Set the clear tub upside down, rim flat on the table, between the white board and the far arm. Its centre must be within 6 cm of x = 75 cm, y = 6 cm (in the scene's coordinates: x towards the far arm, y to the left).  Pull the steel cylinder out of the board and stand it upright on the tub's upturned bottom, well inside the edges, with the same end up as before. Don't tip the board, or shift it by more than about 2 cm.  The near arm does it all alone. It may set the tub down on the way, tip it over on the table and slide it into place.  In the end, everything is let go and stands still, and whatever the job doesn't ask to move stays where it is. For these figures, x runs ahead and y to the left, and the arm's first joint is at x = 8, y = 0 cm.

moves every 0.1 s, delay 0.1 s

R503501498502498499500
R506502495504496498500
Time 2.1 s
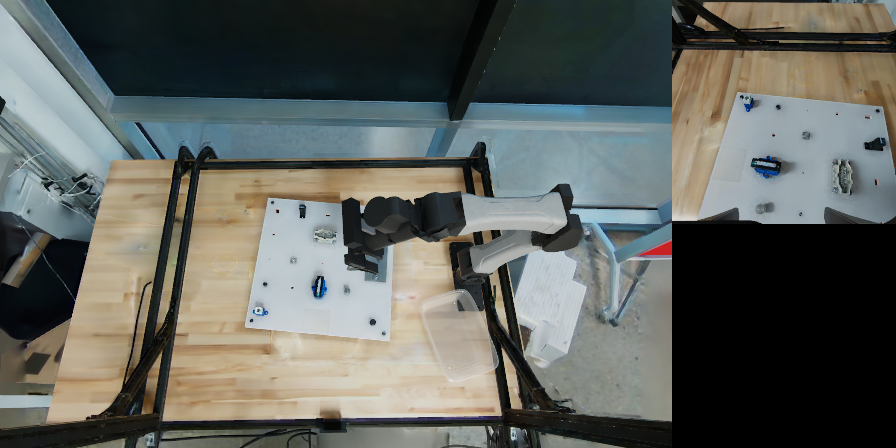C566 R510713322426567498498501600073

R515504489509490494500
R523507483514484491500
R533512480519479487494
R540517481523477483494
R544521483525475481493
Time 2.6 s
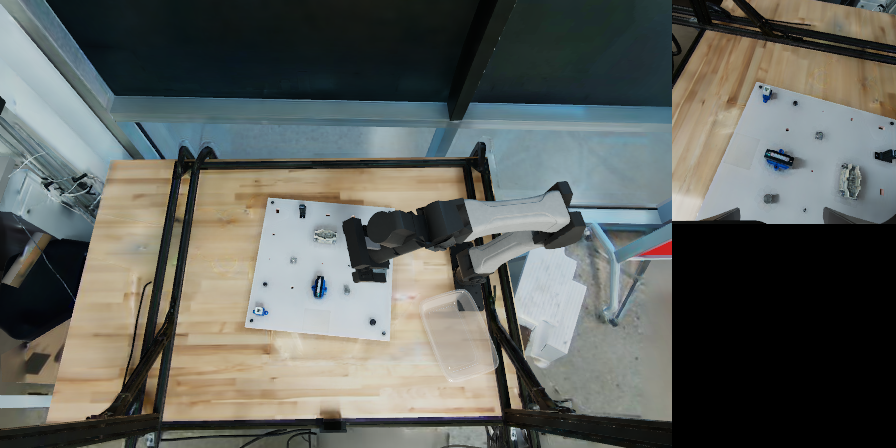C566 R515713312431571492476488596063

R546523486525475480500
R545526489525474480495
R545528490525473479500
R543528490524472479495
R543530489524472478500
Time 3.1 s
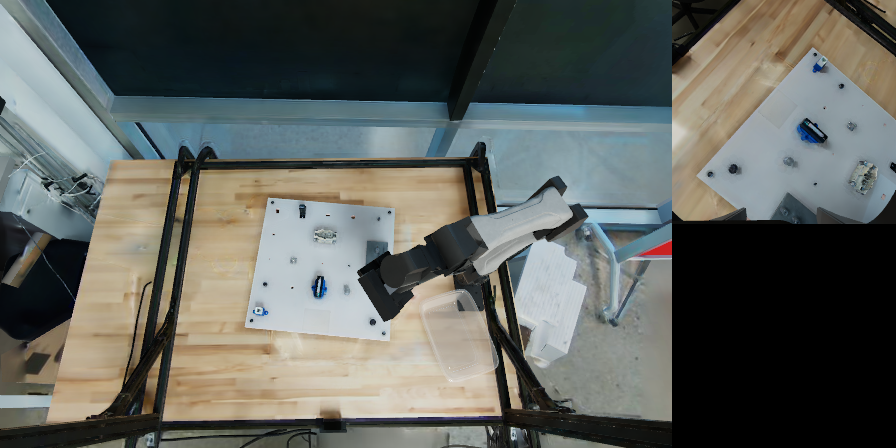C566 R529718302447584488441474576060

R542530490523471478495
R541529490523471478500
R541529491521470479494
R541529491520470478500
R540530492518470478495
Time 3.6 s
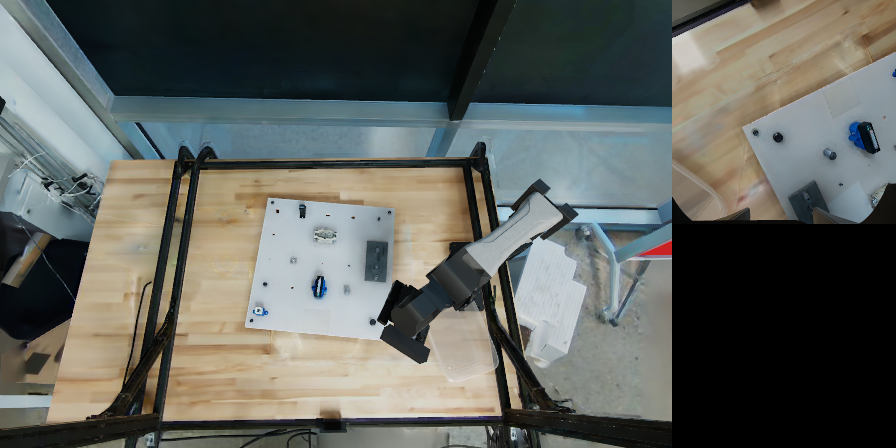C566 R542727291471595491411476538050

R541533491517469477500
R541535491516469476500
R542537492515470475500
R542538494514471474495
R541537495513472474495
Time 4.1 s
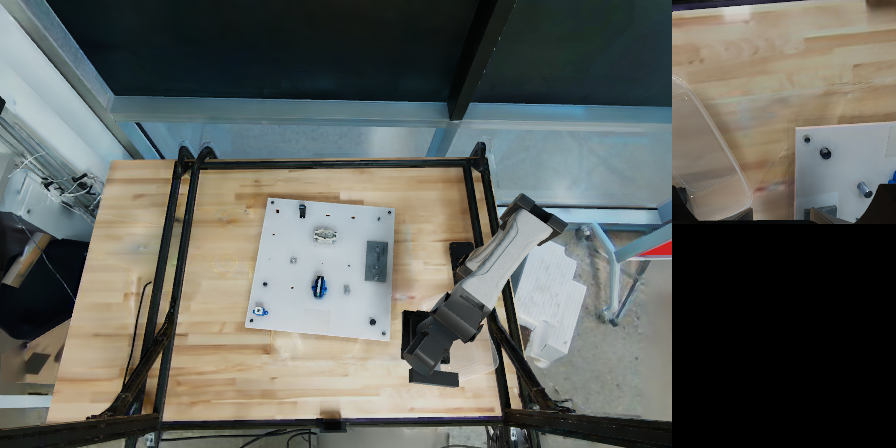C566 R551736284491600495400491504047

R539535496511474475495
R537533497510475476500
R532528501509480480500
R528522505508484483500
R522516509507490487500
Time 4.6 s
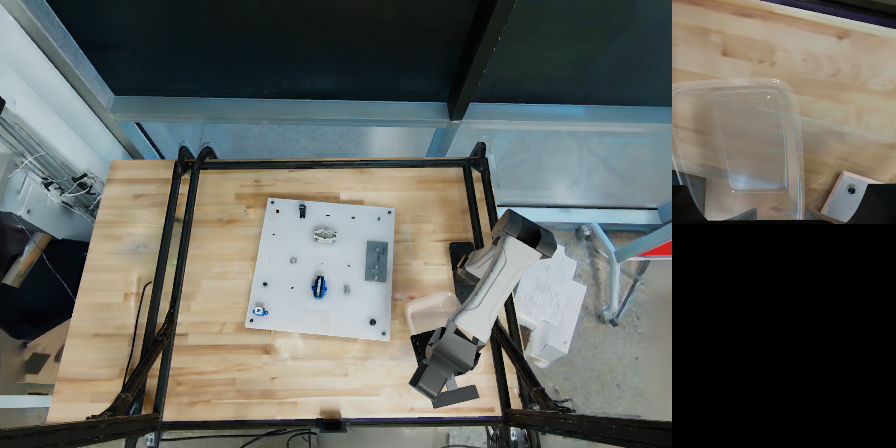C566 R559744278511599500403511476042

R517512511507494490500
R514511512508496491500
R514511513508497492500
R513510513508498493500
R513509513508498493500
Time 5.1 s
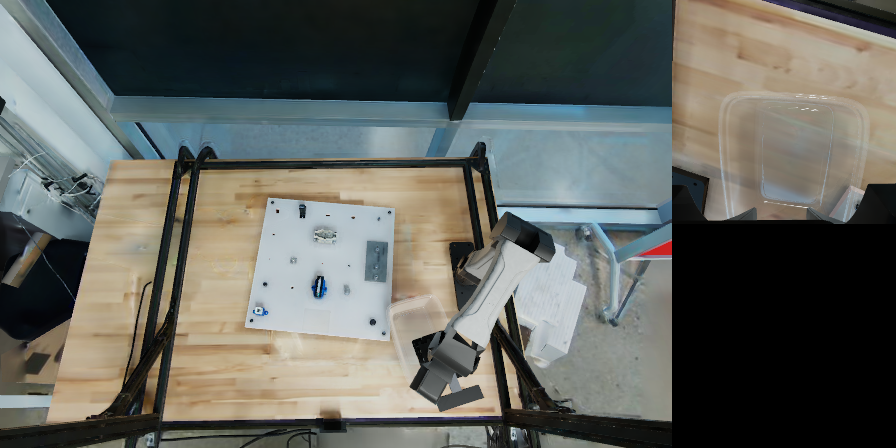C566 R561746278515599502405515472042

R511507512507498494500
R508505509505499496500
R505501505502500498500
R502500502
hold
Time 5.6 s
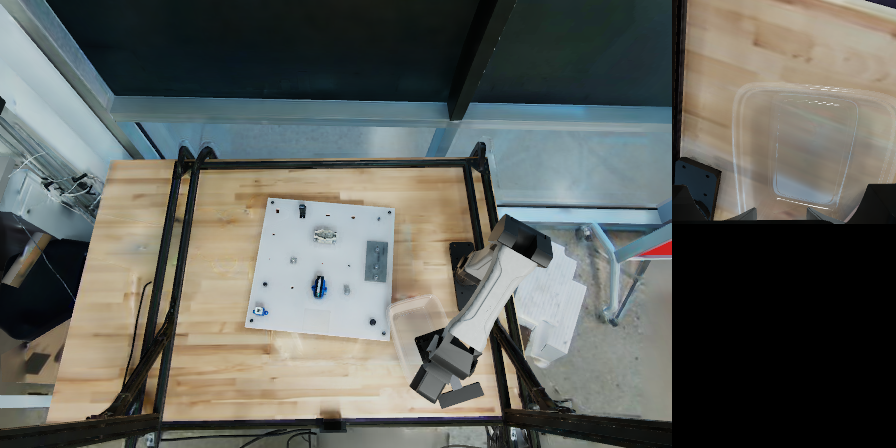C566 R564747280520598507406521472042

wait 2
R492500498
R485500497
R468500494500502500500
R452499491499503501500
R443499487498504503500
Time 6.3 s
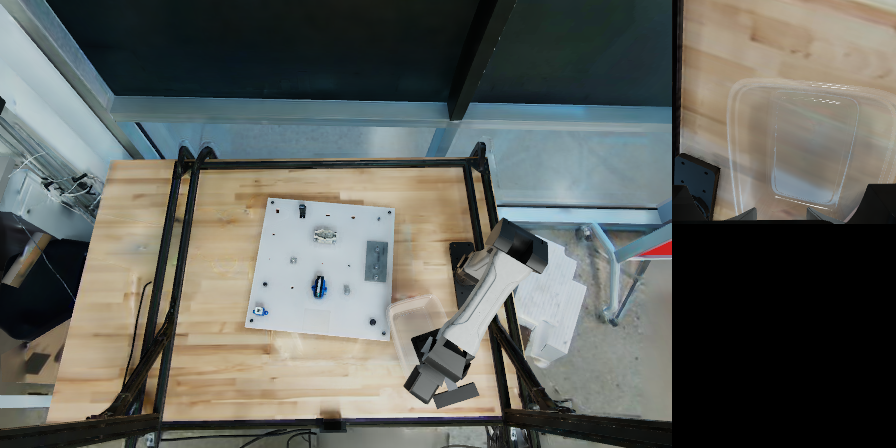C566 R558749280523597509406524474042

R443501489497502503500
R458512494499501500500
R470523497501500497500
R484529499502499496490
R488530496500499497490
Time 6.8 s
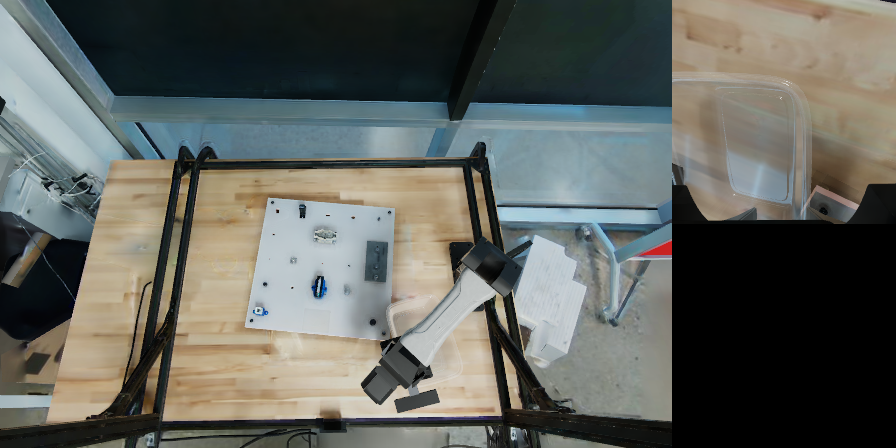C566 R546755279528595510407530478035

R490525494497500499500
R493524495497501500500
R493518496497501501490
R491512495497501502490
R489508494496501503500
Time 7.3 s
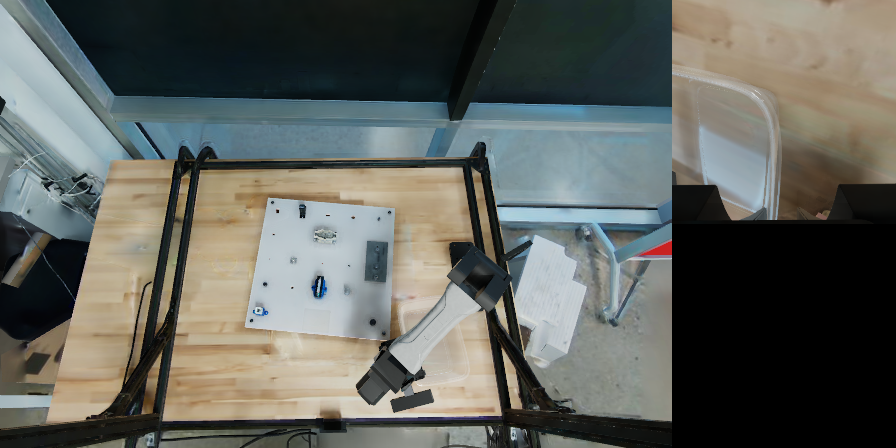C566 R546761279532594512409534477020

R489506494496501503500
R490506494496501503500
R490506495497502503500
R491505496497501503500
R493504497498501502475
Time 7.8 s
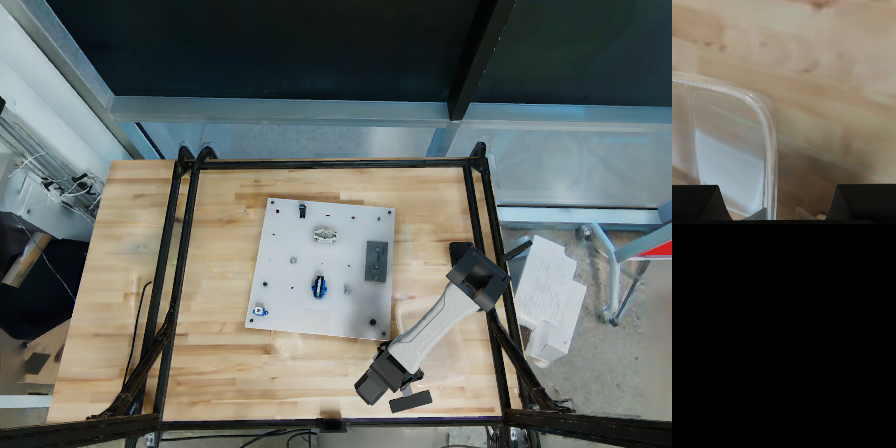C566 R545763278531595510408532477024

R496502498499500501475
R498501499500500501489
R498501499500500501494
R498501499500500501494
R499501499500500500494
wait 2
R498492499
R499483499
R496463499499500503494
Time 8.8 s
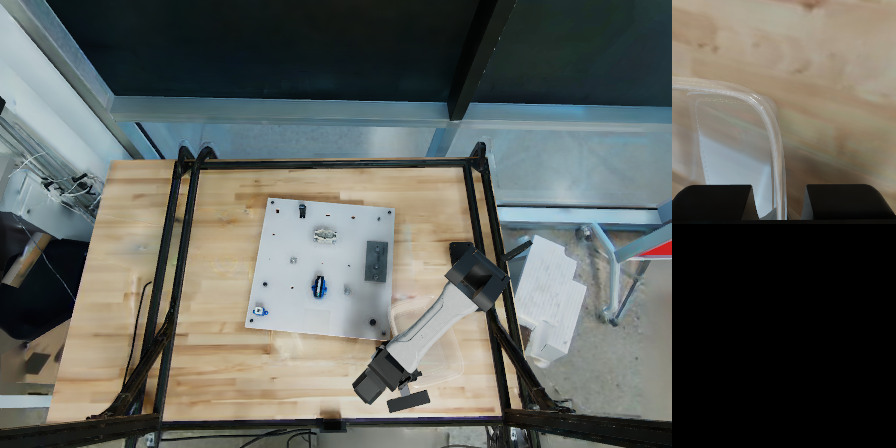C566 R544762278531595509408532477005

R492444499498500505494
R493441502499500506495
R495443506499500507495
R498457510501499506495
R504468513502499503495
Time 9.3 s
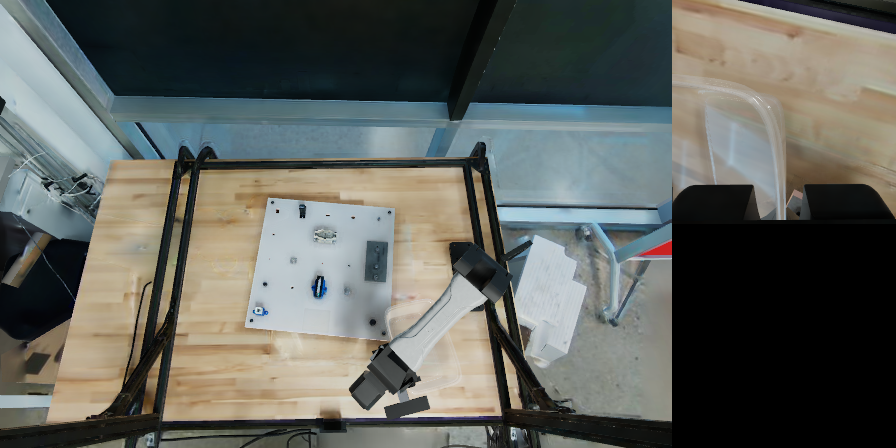C566 R539750274524597503406525477005

R507477514504499501495
R507479513503500500495
R506479512
R506479511
R505481510
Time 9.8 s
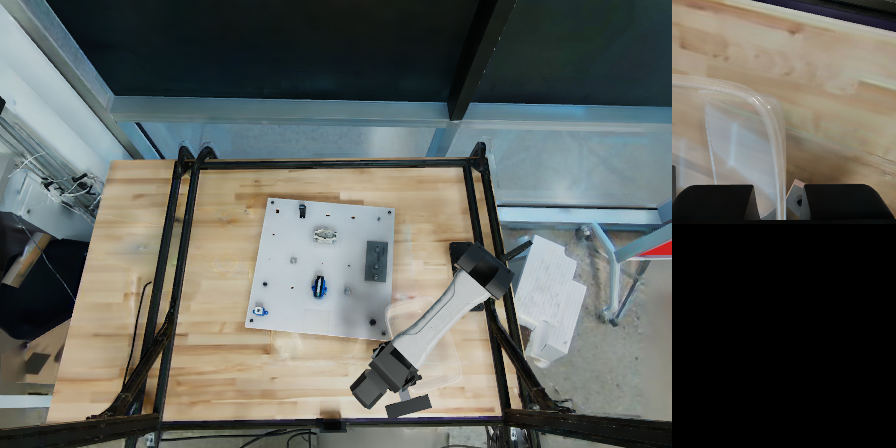C566 R540748276525597506406525477005

R504485507
R503492505
R502499502
R500502500
R500503499
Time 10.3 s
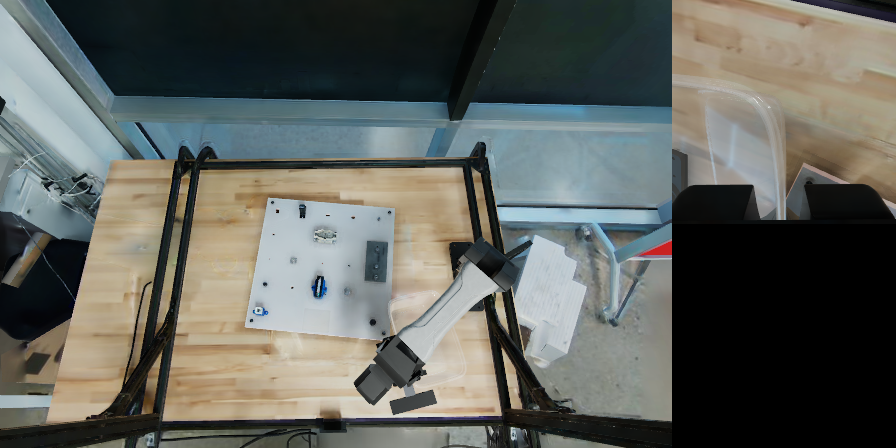C566 R541744278524597506406525477005

R499503499
R499503499
R499503499
R499503499
R499503499
R499502499
R499502499
R500502499
R500502499
R500502499
R500502499
R500502499
R500502499
R497498500499500503495
R494493501499500506495
R485480505497501514495
R476467508494501521495
R466453511492502530495
R459444514490503534495
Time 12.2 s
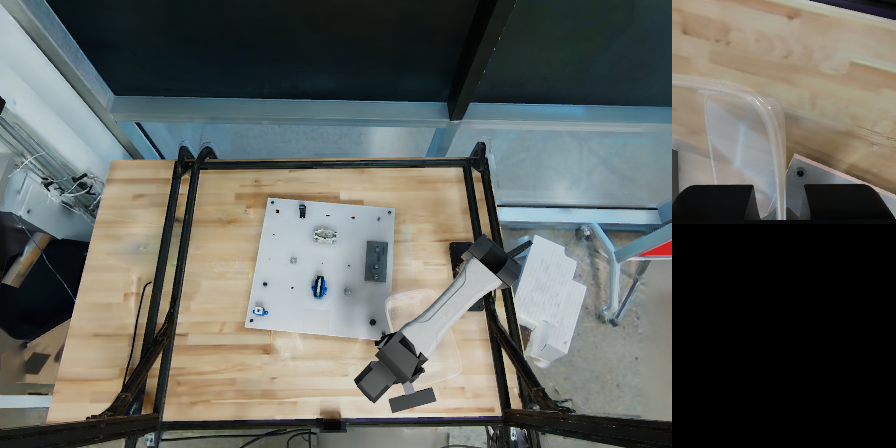C566 R537739280511599504403512477005

R453443516491503537495
R448445516491504538495
R442446517492503539495
R439447517492503539495
R436447519493503539495
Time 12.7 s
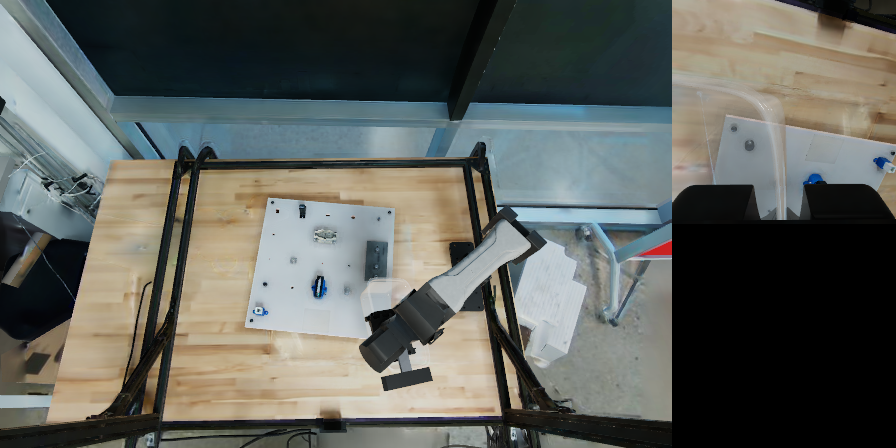C566 R519721287469595495406469484005

R435447520494503539495
R433450521495503538495
R432452522496503537495
R432458521497502535495
R433461519497502534495
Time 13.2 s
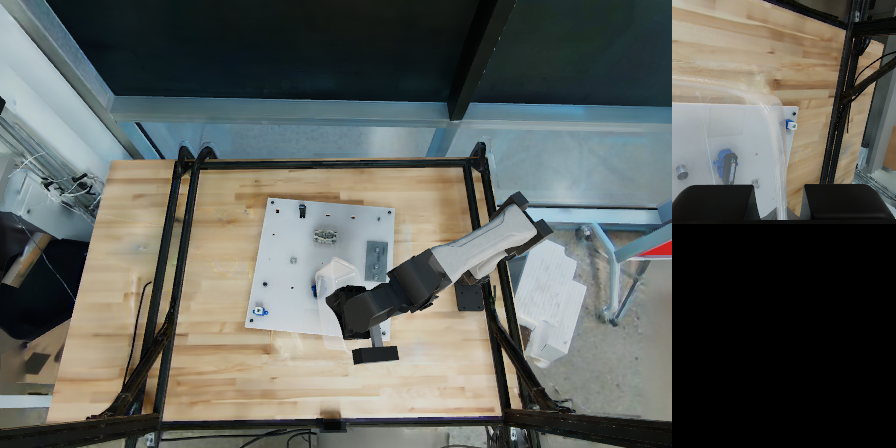C566 R492706298431572493428430493005

R435469517497502532495
R435476515498502531495
R431486515499502528495
R429492516499502526495
R424492517499502527495
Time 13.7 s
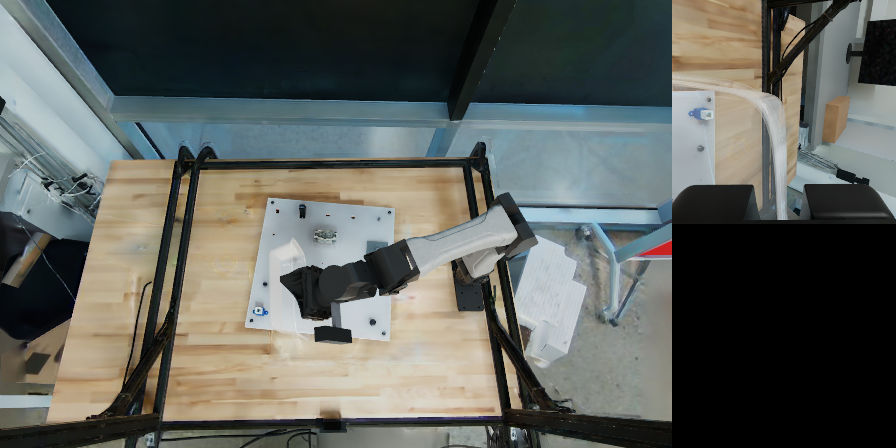C566 R466703307412547498453412498005

R421489516498501528495
R418490513498500529495
R416486510498499530495
R420489506498499531495
R426495504499498530495
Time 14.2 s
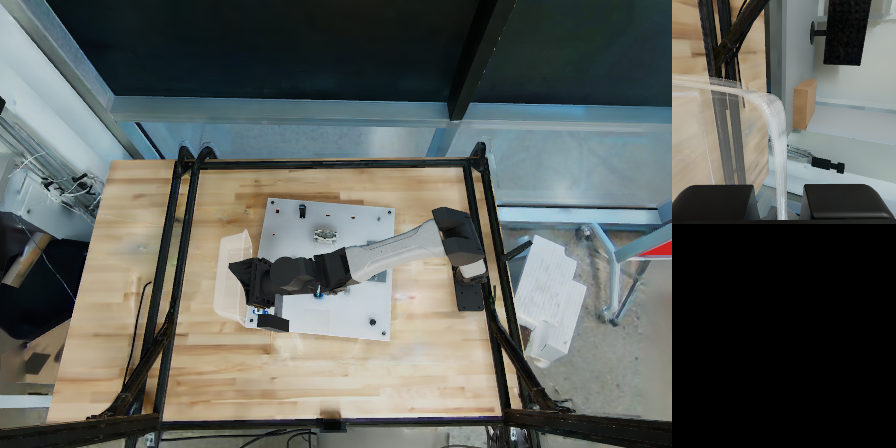C566 R435714316403525504475403500005

R437507500499498527495
R445518498500497524495
R459522497500497520495
R468521496500497518495
R480509496500497516495
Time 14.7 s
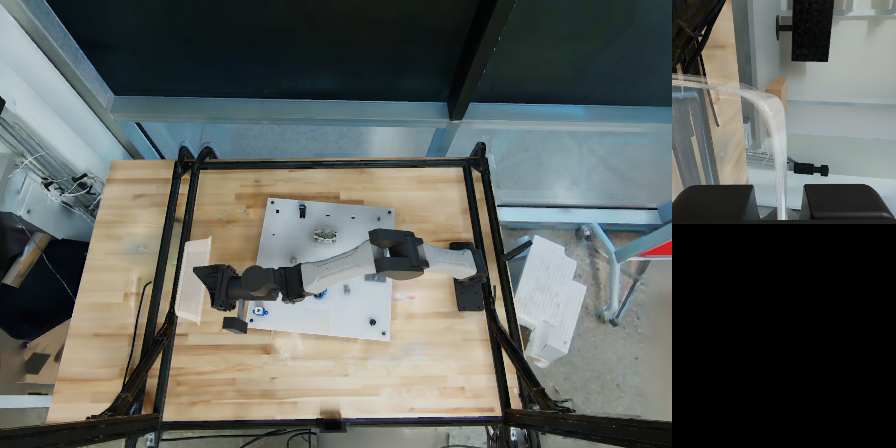C566 R416732317401510504490400499005

R486498496499498514495
R492485496499498512495
R495483496500498509495
R497485497500498507495
R498487497500498506495
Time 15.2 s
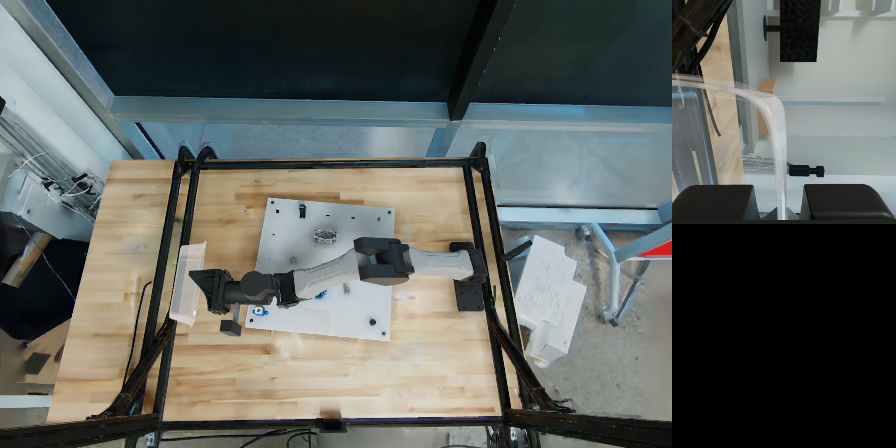C566 R413735317400501504499400500005

R498489497500498505495
R498490497500498504495
R498492497500498504495
R498495498500498503495
R499499499
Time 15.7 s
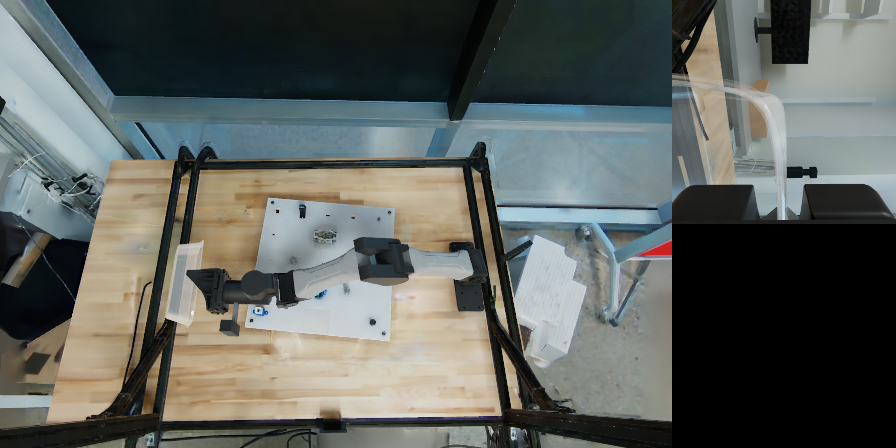C566 R413731316400496502504400500005

hold
hold
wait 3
R500504500
R500507500
R500509500
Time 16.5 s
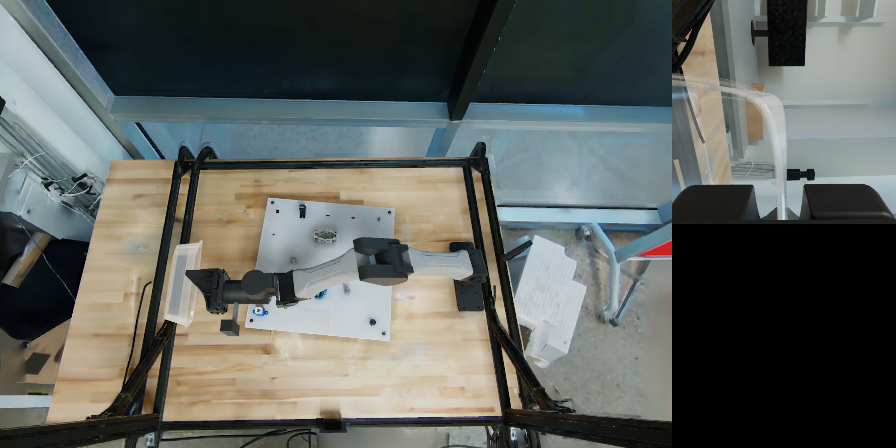C566 R413732316400496502504400500005

R500511500
R501511500
R501509500
R501509500
R501510500
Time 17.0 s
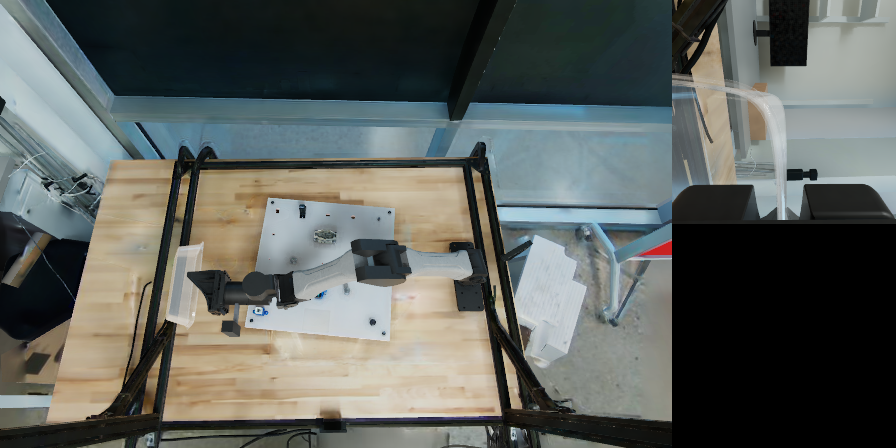C566 R412735316400496502504400500005

R501512500
R501513500
R501513500
R501511500
R501513500
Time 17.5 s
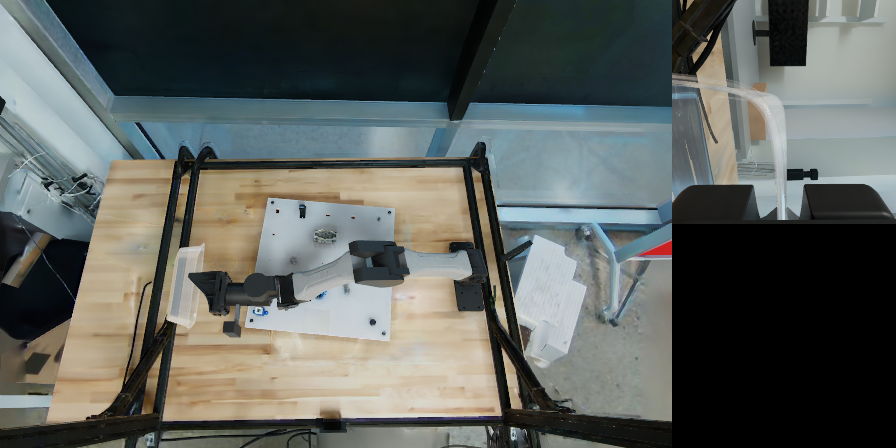C566 R412737316400495502505400500005

R501515500
R501515500
R501518500501500496495
R501520500501500496495
R501520500501500496495
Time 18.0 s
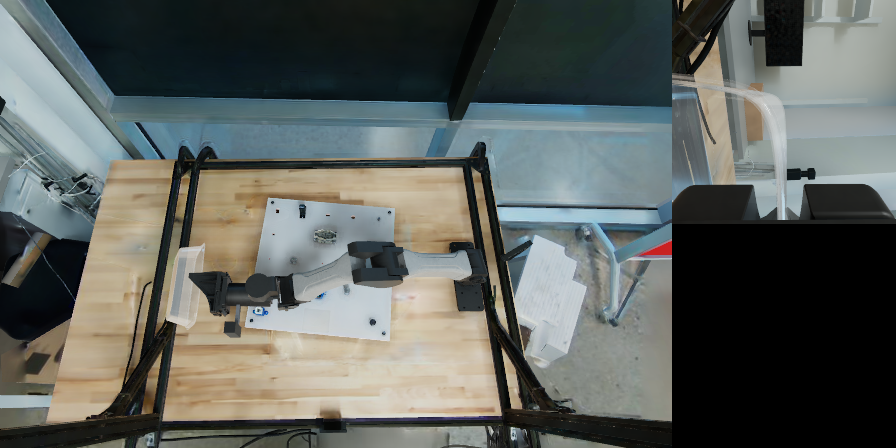C566 R413737316400493501507400500005

R501523500500500495495
R500500500500500500495
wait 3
R503498500500500500495
R506496500500501501495
R509499500500501500514
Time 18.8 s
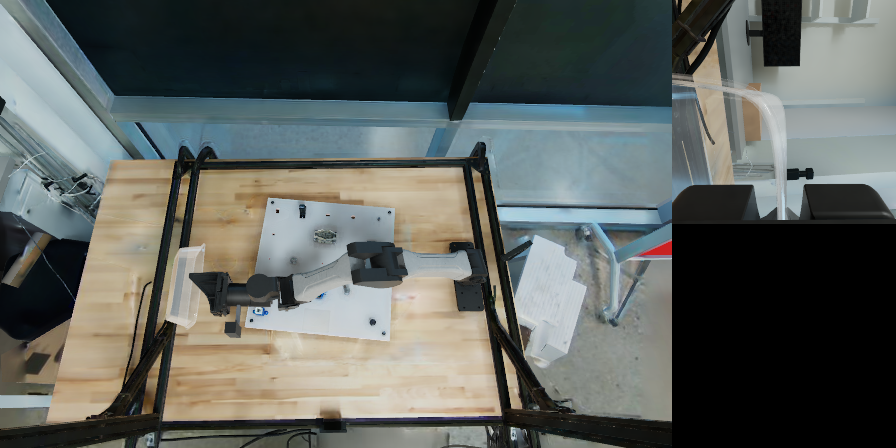C566 R413737316400491501509400500005

R513503500500500498500
R514506499501500493514
R514502497501499488500
R513497495500494485511
R512495493499489484512
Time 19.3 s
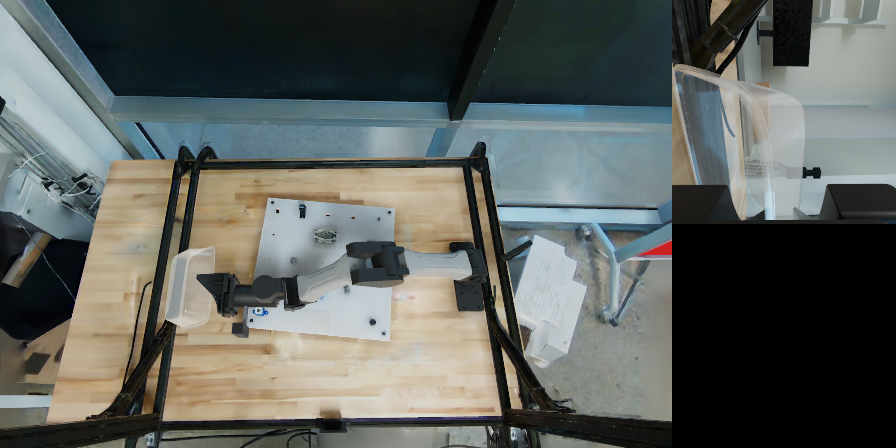C566 R417744316400499500501400498024

R512497493498485482519
R513501496497483481510
R513501497496482479519
R513500495495480479509
R513497493494479479516
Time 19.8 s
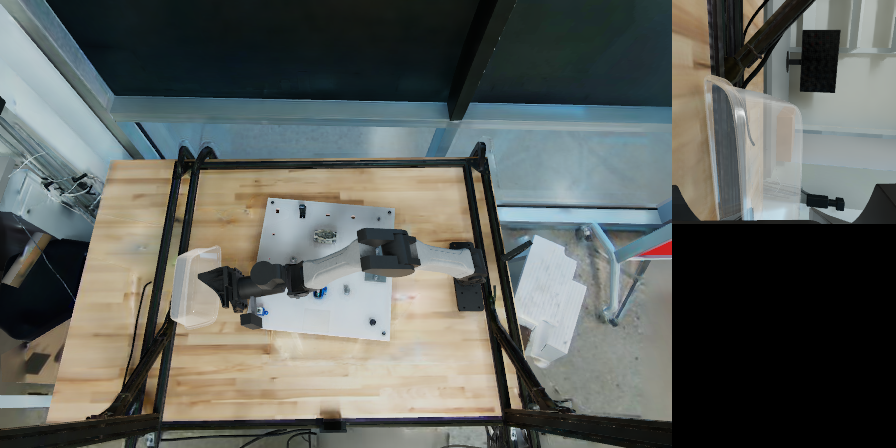C566 R419744317403516482484401497056

R515496491493479479508
R515496491492480480516
R515491491492482482508
R516489492493486483506
R517488493494489484500
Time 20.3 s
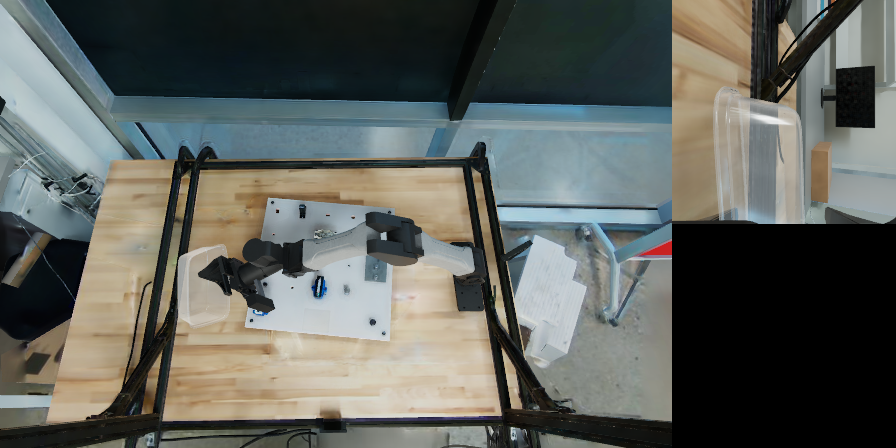C566 R422749318415534460463407499075

R517487493495492485500
R518487494495493487500
R518488495497495488500
R518489497498497489500
R517485498499498491500
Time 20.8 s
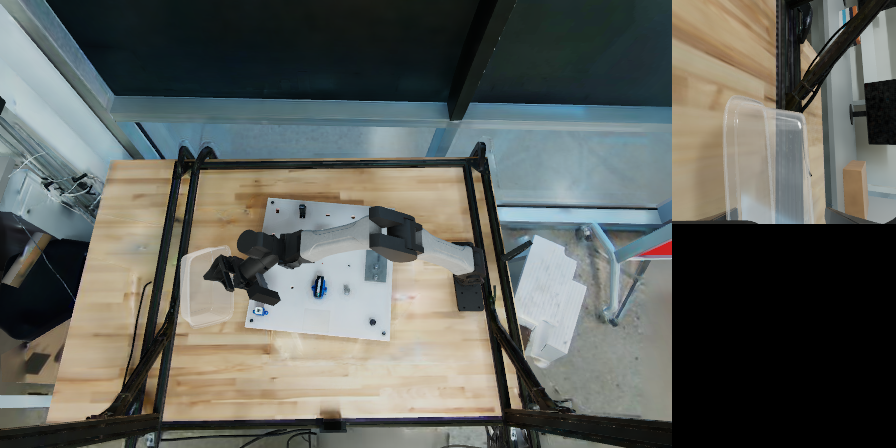C566 R426753317424545452449414501074

R516481498499499493500
R516478499500499495500
R516475499500500496500
R517475500
R519477500
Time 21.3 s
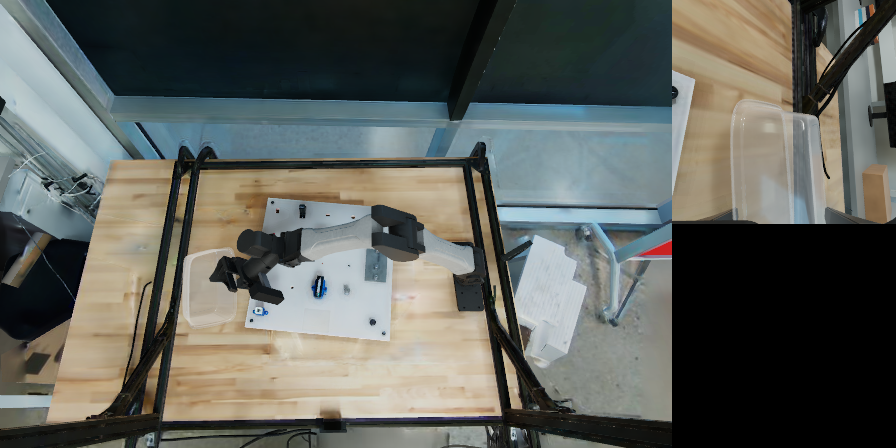C566 R429753316428549451443418501074

R522480500
R523481500
R523478500500500499500
R524473500
R526469500
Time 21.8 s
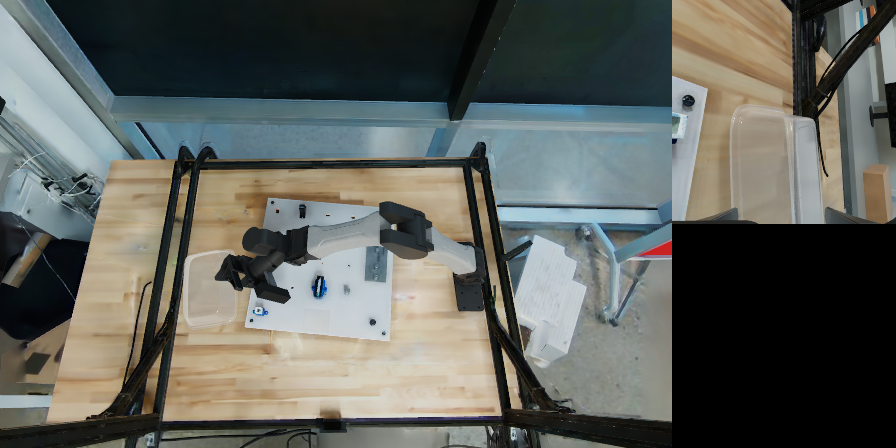C566 R434751316429551451442419501074

R527466500
R526478500
R523491500500500498500
R517497500
R512497500
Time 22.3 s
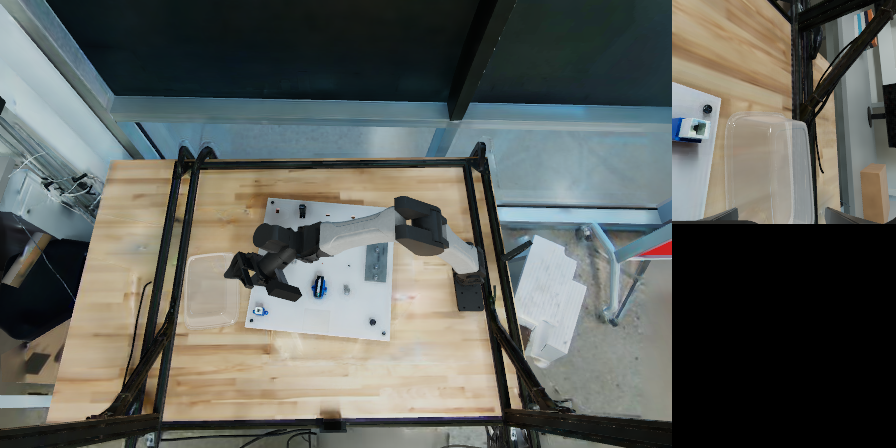C566 R440747316429551451441419501074

R510493500
R510492500
R508491500
R505490500
R503493500
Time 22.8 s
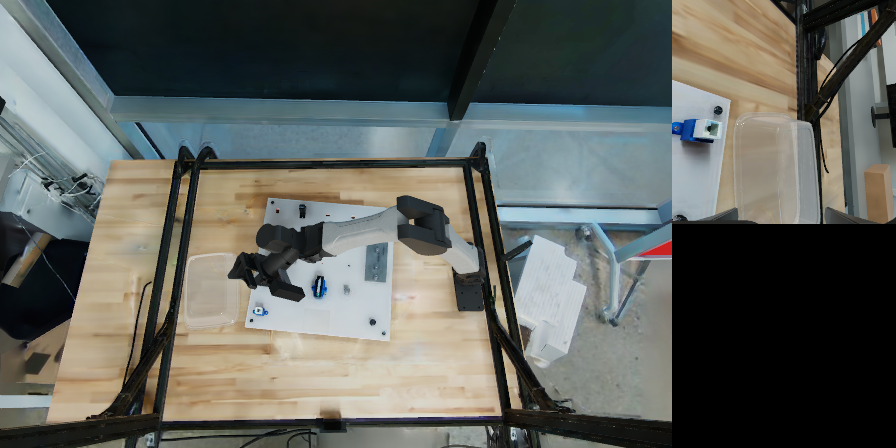C566 R442745316429551451442419501074

R503501500
R503507500
R503509500
R502507500
R501506500
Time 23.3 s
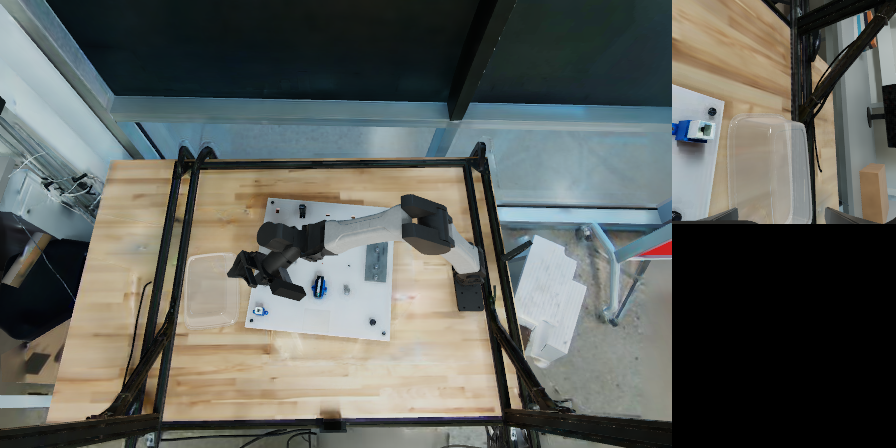C566 R443744316429551451441419501074

R500504500
R500503500
R500503500
R500503500
R500503500
R500503500
R499502500
R499502500
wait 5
R503491500498502500500
R507480500497504500500
R518476499493510495500
R528471499490516491500
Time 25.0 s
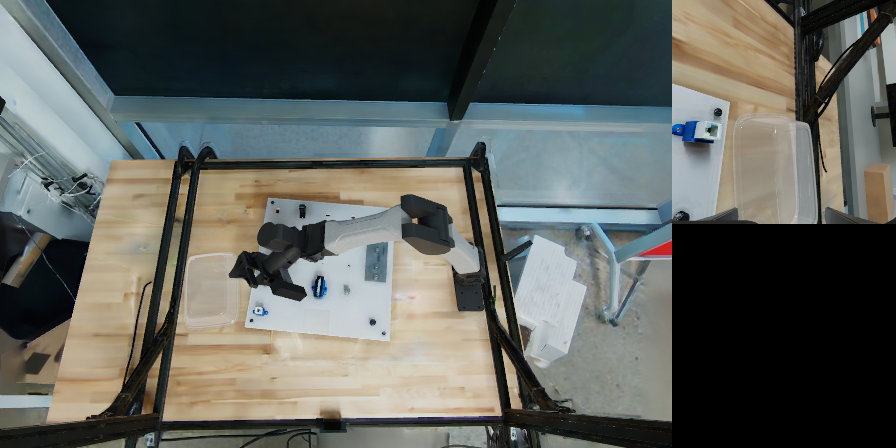C566 R445745316430553452439421503074

R538467499486522489500
R542468496482525488500
R546479493479527487500
R546489494476529487500
R545496496475531488493
